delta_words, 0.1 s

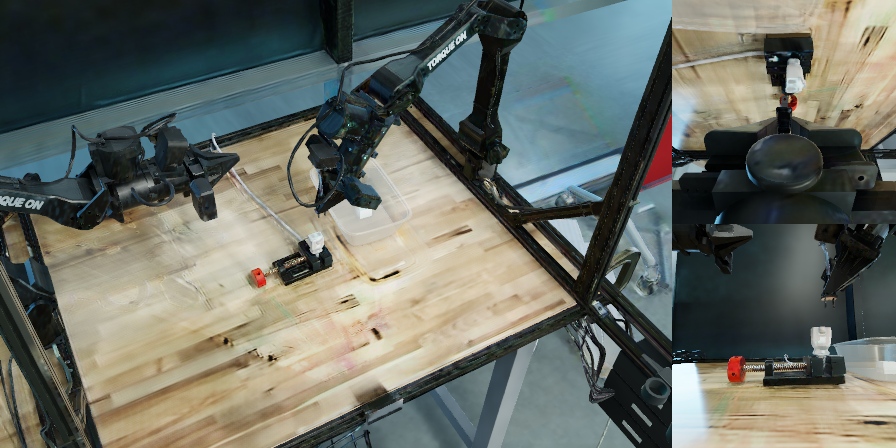R -23 895 937, -50 82 -26, 46 0 -89, 12. Camera 1034, 0 71 70, 100 0 0

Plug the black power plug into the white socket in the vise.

R left 6 down 5 near 9 ccw 1 close 12
